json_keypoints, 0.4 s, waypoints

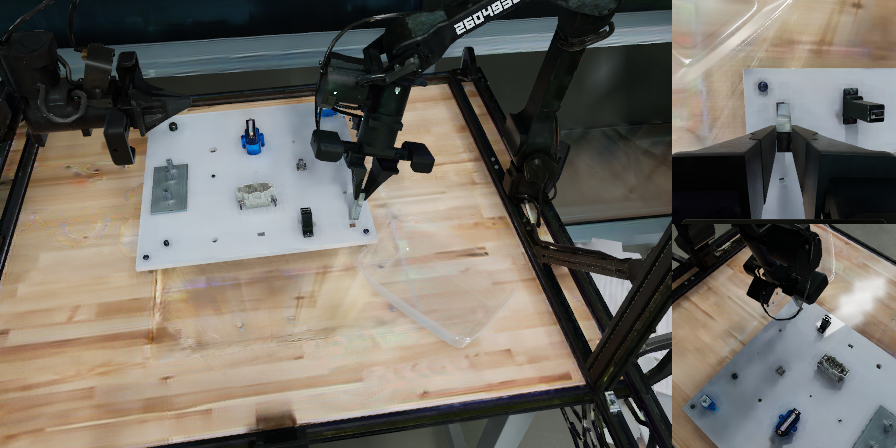R 298 37 91, 26 23 -94, 96 -1 27, 10. Camera 431 701 759, -9 -67 -74, -99 14 0
{"arm": {"points": [266.8, 9.3, 203.4, 283.7, 36.9, 86.9, 312.5, 36.7, 94.8]}}

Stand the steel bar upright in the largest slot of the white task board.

{"arm": {"points": [268.1, 8.8, 198.0, 290.5, 36.0, 82.9, 309.8, 35.6, 88.3]}}
